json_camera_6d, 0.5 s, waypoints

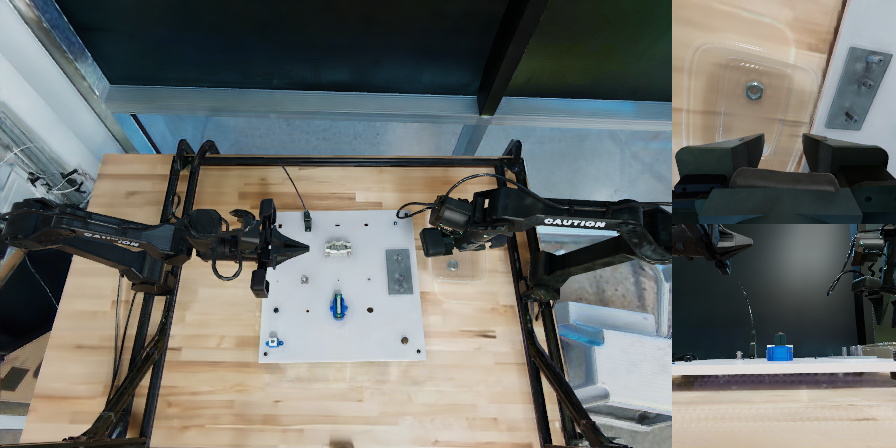R 265 54 989, -15 30 94, -98 11 -19, 36. Camera 1033, -1 -43 -90
{"arm": {"position": [0.265, 0.054, 0.989], "rotation": [0.163, 0.948, -0.273, -0.975, 0.114, -0.189], "gripper": 0.036}}

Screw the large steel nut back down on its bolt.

{"arm": {"position": [0.288, 0.065, 0.994], "rotation": [0.035, 0.927, -0.373, -0.998, 0.014, -0.059], "gripper": 0.038}}
